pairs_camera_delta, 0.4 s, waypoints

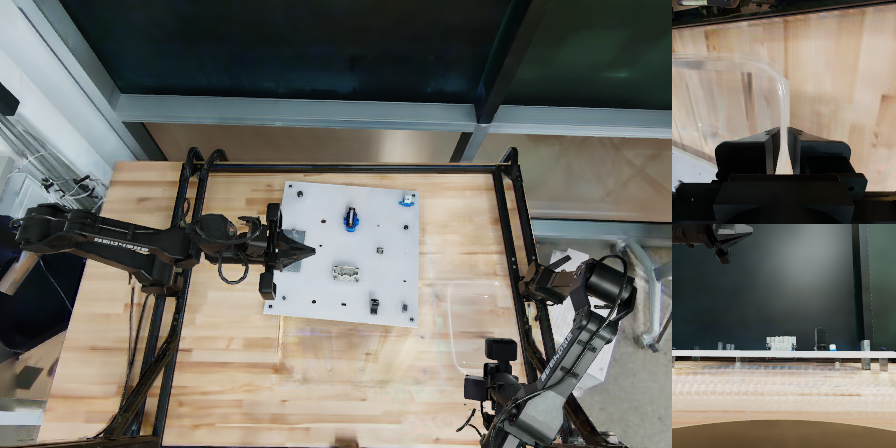R 338 331 913, 1 2 100, -3 100 -2, 5. Camera 1044, 0 -42 -91

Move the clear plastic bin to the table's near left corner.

position x=+0 y=+49 z=-20 rotation rx=-0.4 ry=-0.2 rz=-0.4 grip=-5
